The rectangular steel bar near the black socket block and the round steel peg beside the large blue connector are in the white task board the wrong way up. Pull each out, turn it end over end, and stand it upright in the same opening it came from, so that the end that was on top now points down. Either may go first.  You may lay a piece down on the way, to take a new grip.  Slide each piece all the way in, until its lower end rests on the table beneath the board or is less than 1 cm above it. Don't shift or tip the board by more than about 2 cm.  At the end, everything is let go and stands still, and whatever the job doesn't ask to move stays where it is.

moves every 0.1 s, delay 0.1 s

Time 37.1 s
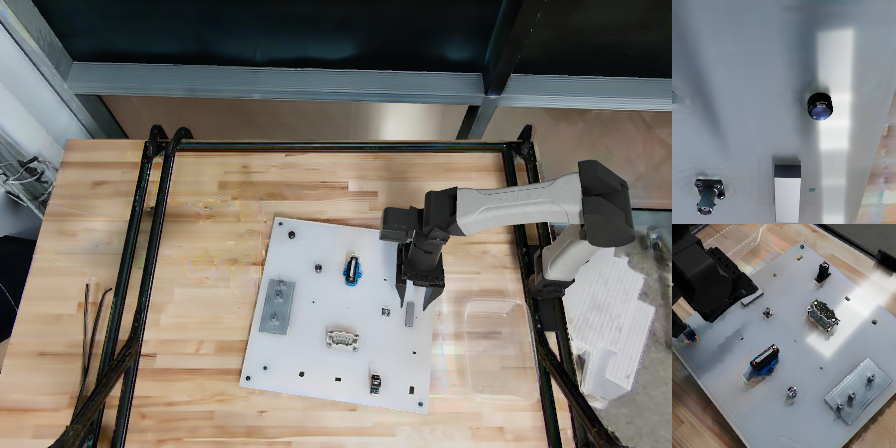C566 R540740310492594466599504487042

R503523503500499496500
R503523502500499495500
R503521501500499496500
R503519501500499496500
R504518501500500495500
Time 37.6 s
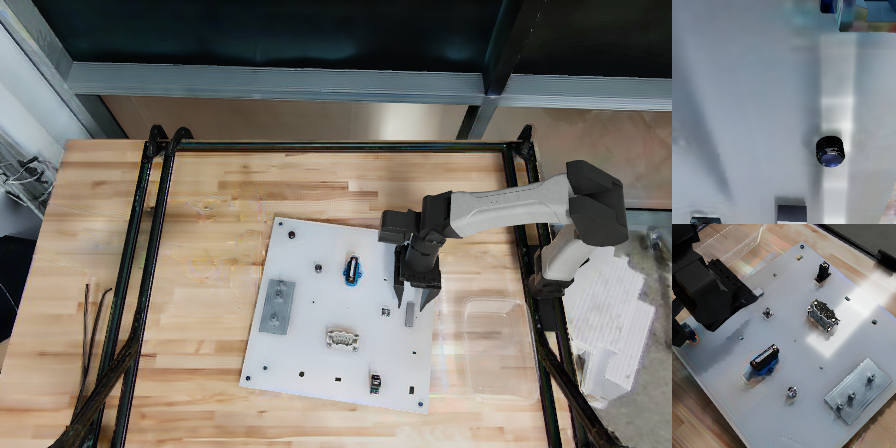C566 R540745311492594466599504487042

R503517500500500496500
R502516500500500496500
R503517500500500496500
R503518500500500496500
R504517500500500495500
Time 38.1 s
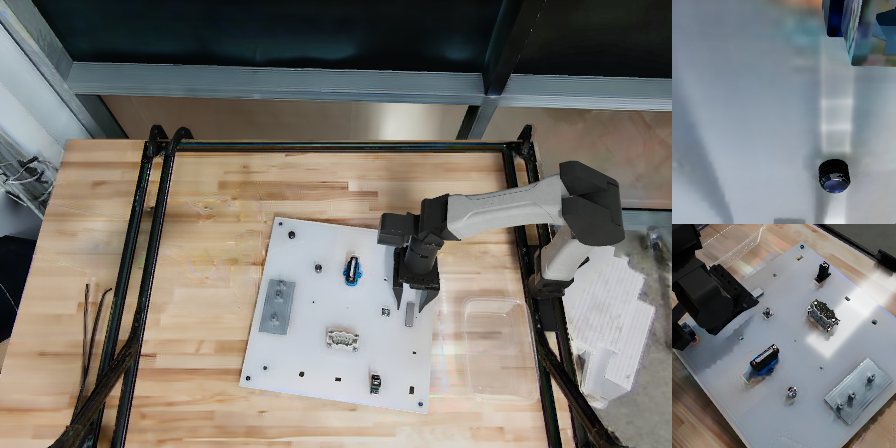C566 R539748311492594466599504488042

R504514500500500495500
R503511500500500496500
R503510500500500496500
R503510500500500496500
R503510500500500496500
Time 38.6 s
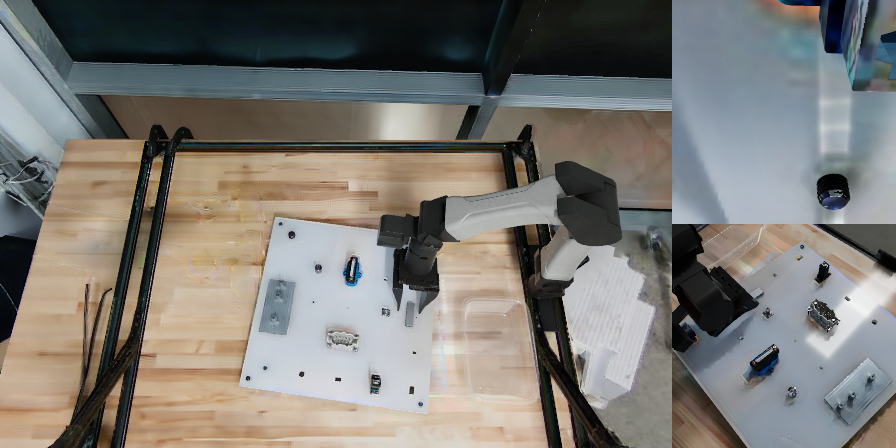C566 R540750311494594466599502488042

R502507500500500497500
R501504500
R500502501
hold
hold
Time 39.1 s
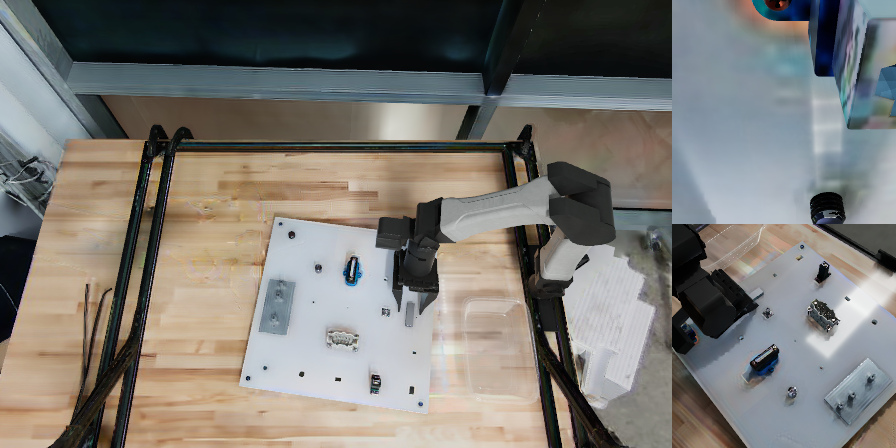C566 R540752311496594466599500488042

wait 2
R500500501500500500460
R500500501500500500460
R499500501501500500473
R500500500501500500487
R500500500501500500487
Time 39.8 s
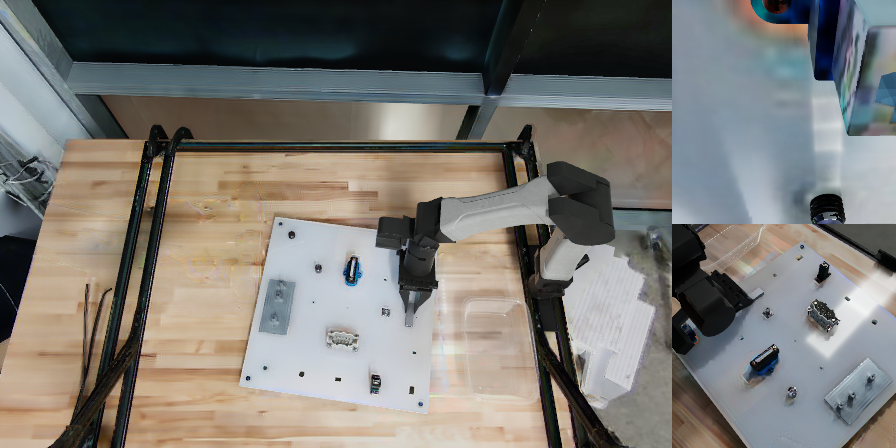C566 R540752311496594465599500488013

R500500500501500500487
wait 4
R499495501502499500490
R499489500503498500490
R498479501510493500490
R495469500516488502490
R489467497518484505490
R487469496518482507490
R490476493518481506490
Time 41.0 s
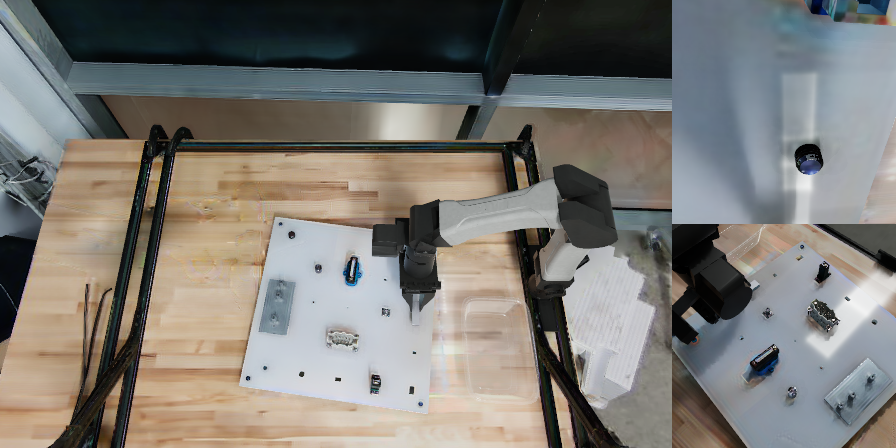C566 R542746311506598481600494499013

R492483490517480505490
R493489487517479504490
R494493486516479503490
R495494486516479503490
R494493486516479504490
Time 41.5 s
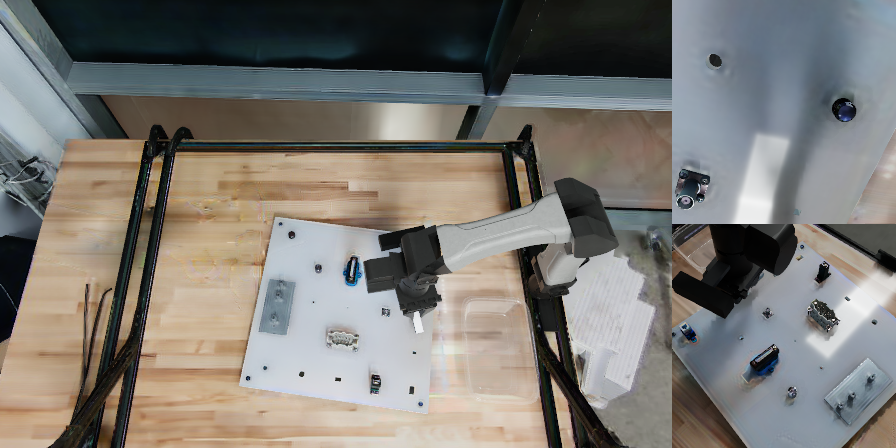C566 R542742306506600505597493524013

R493493485516479505490
R493493485515479506490
R493493485515479506490
R494492485515479506490
R493492485515479507490
